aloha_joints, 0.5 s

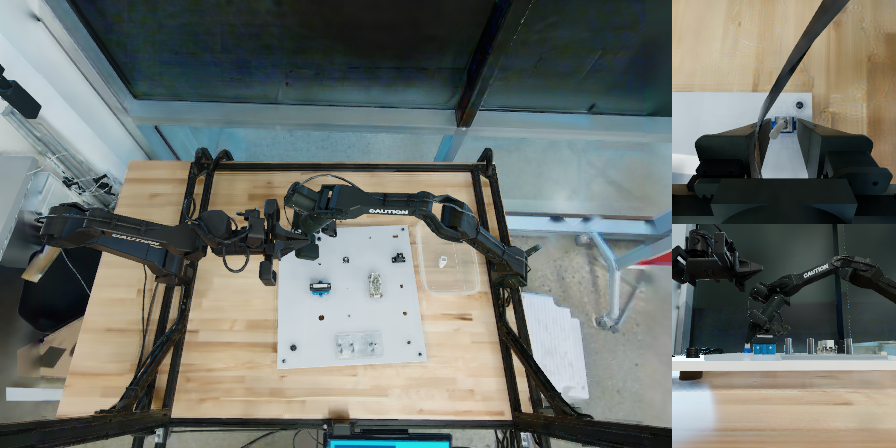R joints -12 139 121 -38 -9 167, 595 -101 73, 56 4 -83, 7 -100 -1, 25. Camera 473 297 1017, 0 -42 -91, -100 -1 0
[-0.214, 2.431, 2.107, -0.668, -0.160, 2.909, 0.31]

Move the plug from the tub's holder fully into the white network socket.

[-0.231, 2.225, 1.900, -0.661, -0.169, 2.899, 0.45]
